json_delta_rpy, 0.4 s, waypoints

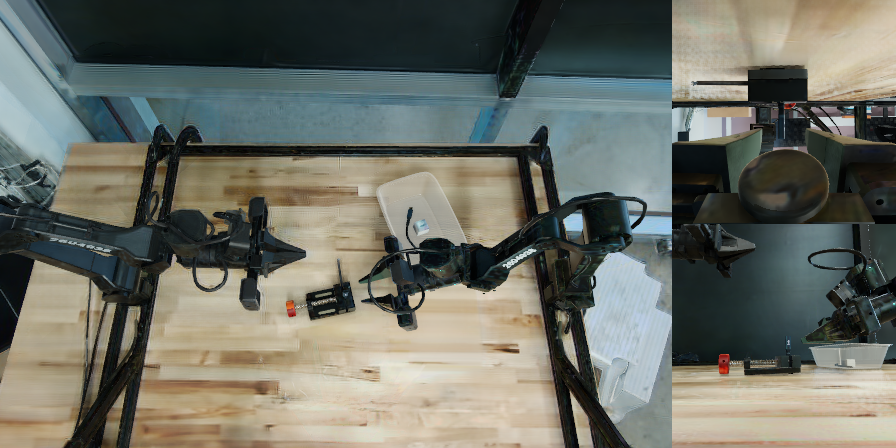R 419 8 67, 92 13 -36, -14 99 1, 38. Camera 467 297 1029, 1 -42 -91, -100 -2 -1

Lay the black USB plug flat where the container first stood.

{"arm": {"position": {"x": 37.1, "y": 1.9, "z": -14.3}, "rotation": {"roll": -0.4, "pitch": 0.0, "yaw": 2.8}, "grip": 0.46}}
